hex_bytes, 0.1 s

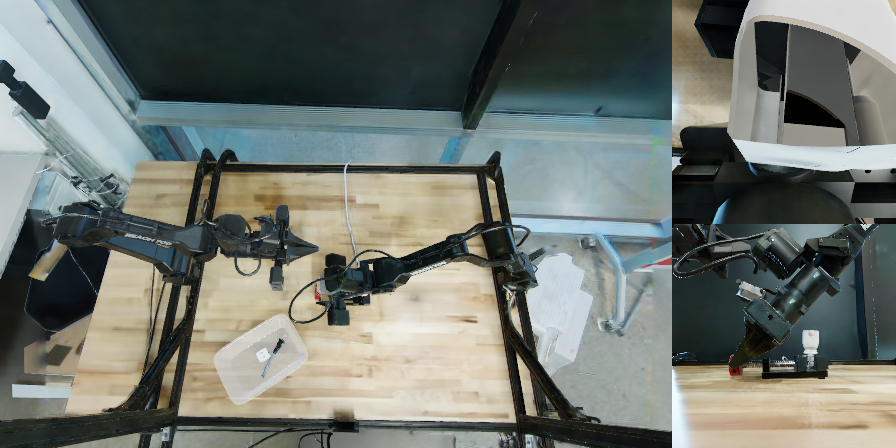R -47 1002 246, -67 74 2, 4 6 -100, 43. Camera 1030, 0 91 42, 100 0 0

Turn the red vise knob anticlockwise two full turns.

8058018017F480966187D
